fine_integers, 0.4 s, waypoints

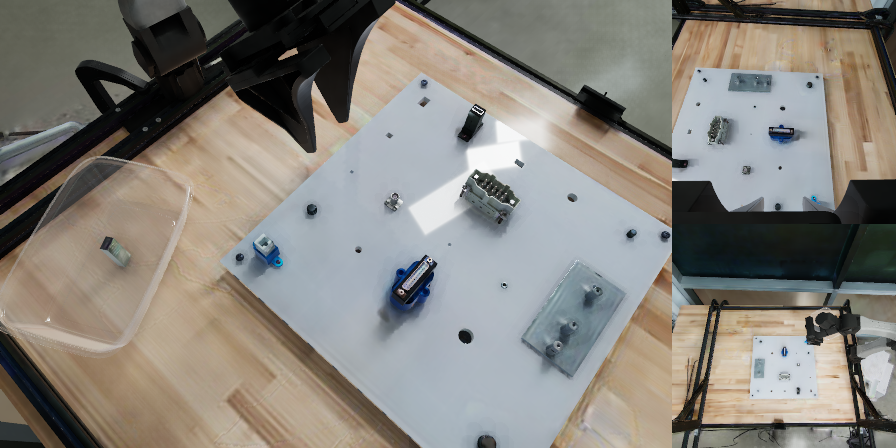R 311 -36 222, 69 1 -73, 5 -100 3, 38. Camera 487 -211 534, -30 33 -89, 74 67 0
31141,-3616,22227,29087,860,11564,3813

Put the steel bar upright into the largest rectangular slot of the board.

20239,-15600,16405,30860,5167,4023,3764
